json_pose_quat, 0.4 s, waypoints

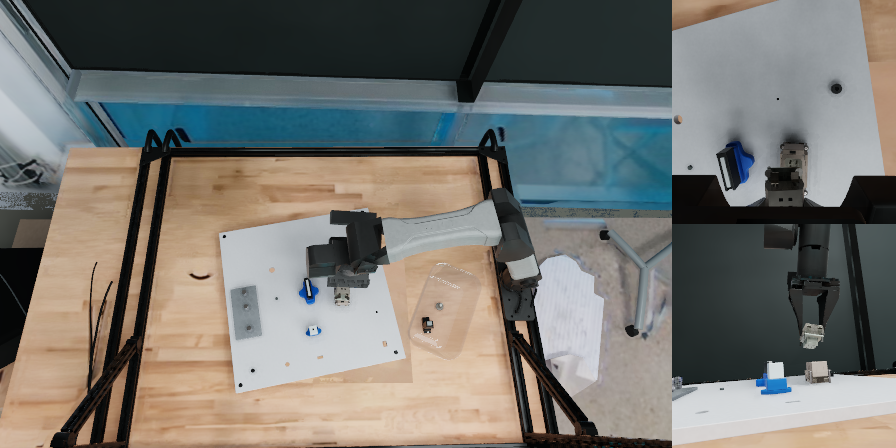R 423 40 120, 12 -27 -96, -99 0 -13, 30. Camera 462 314 1072, -2 -40 -92, -100 1 2
{"arm": {"position": [0.423, 0.040, 0.120], "rotation": [0.051, 0.693, -0.706, 0.139], "gripper": 0.030}}

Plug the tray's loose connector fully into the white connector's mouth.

{"arm": {"position": [0.422, 0.040, 0.095], "rotation": [0.073, 0.698, -0.703, 0.117], "gripper": 0.000}}
